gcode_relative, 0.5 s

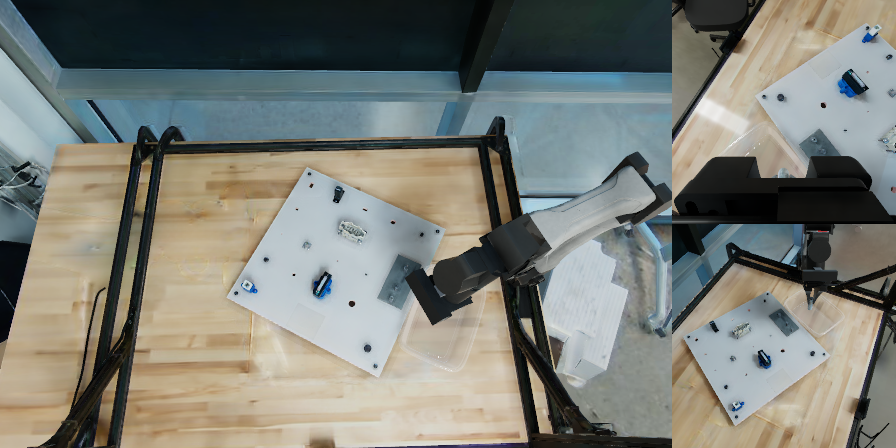R 232 94 142, 48 21 -85, 43 -90 1, 13. Camera 439 309 1046, -2 -40 -92, -100 3 0

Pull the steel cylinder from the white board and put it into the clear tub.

G91 G1 X-13.2 Y2.4 Z-42.8 A0.0 B0.3 C1.7 S0.0
